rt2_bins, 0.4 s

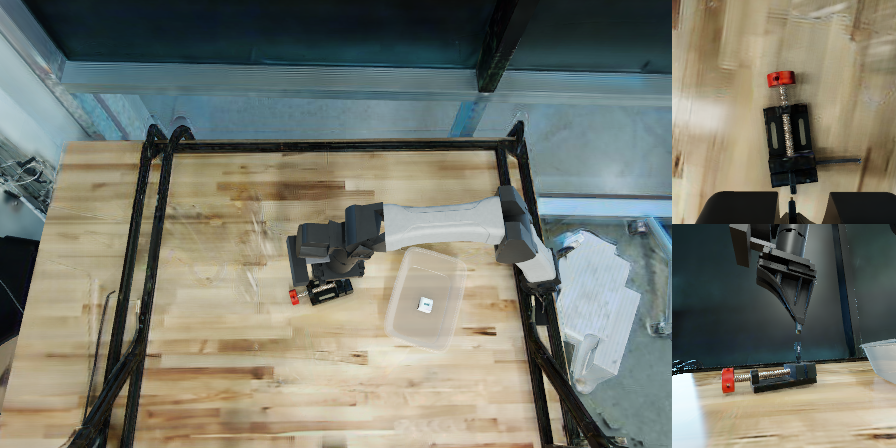R 432 1 115, 24 3 -97, 18 -98 1, 5. Camera 467 282 1073, -1 -38 -93, -100 1 1

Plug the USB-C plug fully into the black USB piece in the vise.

0 129 127 126 128 128 128 255
